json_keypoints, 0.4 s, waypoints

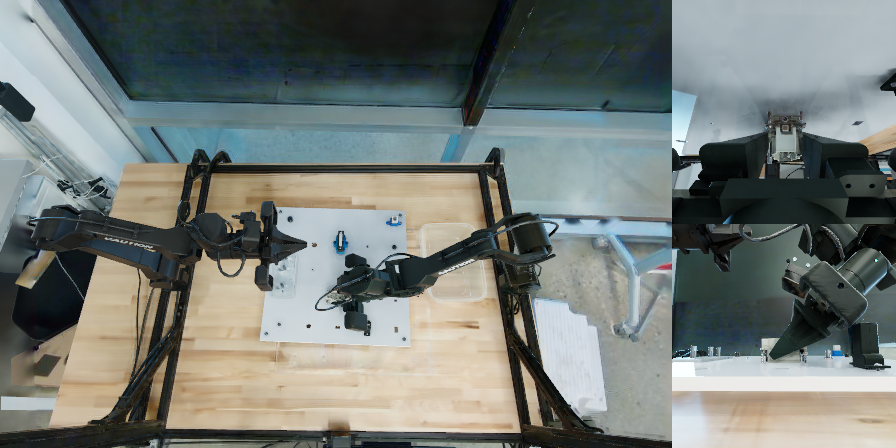R 475 50 43, 73 0 -68, 1 100 1, 31. Camera 454 298 1027, 2 -42 -91, -100 -2 -2
{"arm": {"points": [387.0, 49.8, 125.5, 474.4, 24.1, 43.3, 474.7, 75.2, 43.6]}}

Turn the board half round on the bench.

{"arm": {"points": [385.0, 38.8, 132.9, 470.4, 55.9, 49.8, 464.3, 74.9, 49.9]}}
